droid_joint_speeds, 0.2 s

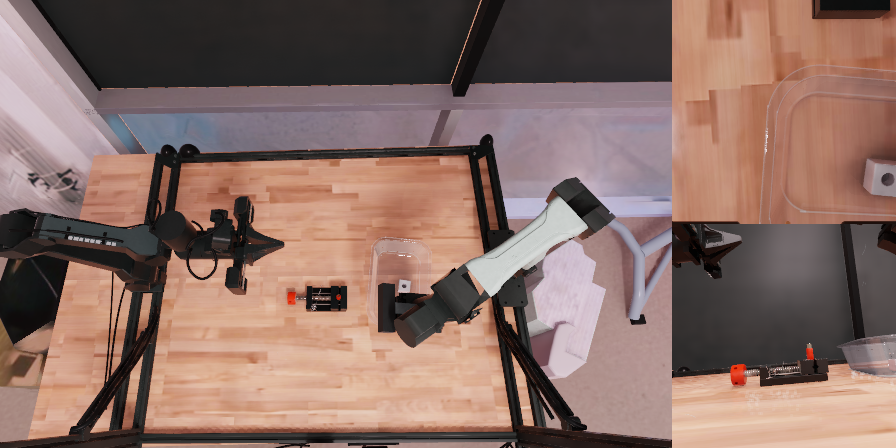R joints 32 90 67 -55 12 33, 243 140 112, 28 -8 -96, -5 -100 7, 9. Camera 439 315 1065, -1 -39 -92, -100 2 0

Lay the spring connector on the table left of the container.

[0.51, -0.06, -0.27, 0.44, 0.60, 0.63, 1.00]
